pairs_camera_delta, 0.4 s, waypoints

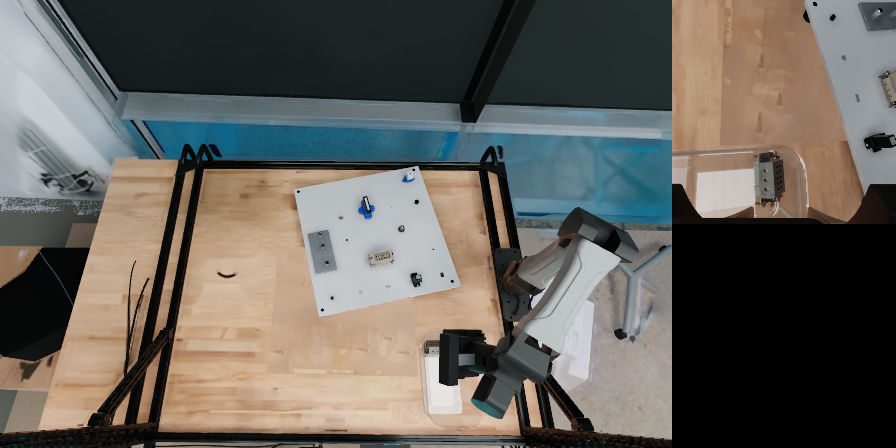R 267 280 902, -51 10 86, 6 -99 15, 46. Camera 1047, 0 -42 -91

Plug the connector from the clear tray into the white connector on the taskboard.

position x=+5 y=+9 z=+4 rotation rx=-0.7 ry=+0.8 rz=-0.5 grip=-1
